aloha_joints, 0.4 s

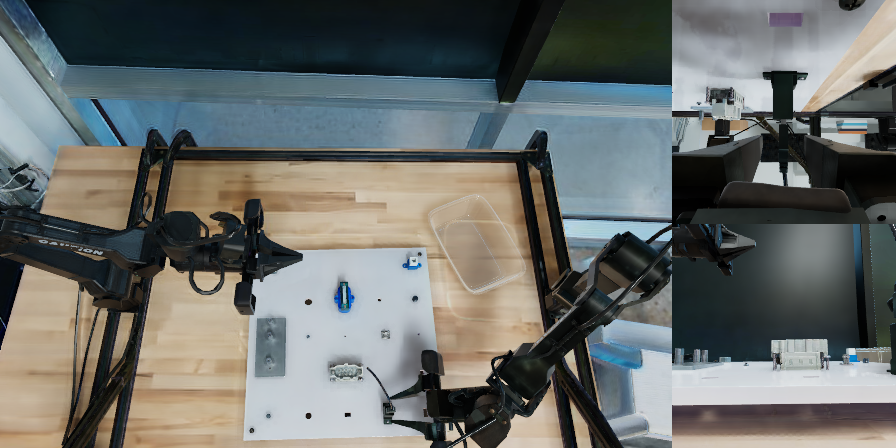R joints 46 101 40 28 40 22, 365 215 91, 90 2 -43, -2 100 0, 35. Camera 480 297 1044, -1 -43 -90, -100 1 1
[0.797, 1.763, 0.695, 0.497, 0.698, 0.377, 0.43]

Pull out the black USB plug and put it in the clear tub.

[0.774, 1.800, 0.717, 0.521, 0.679, 0.356, 0.37]
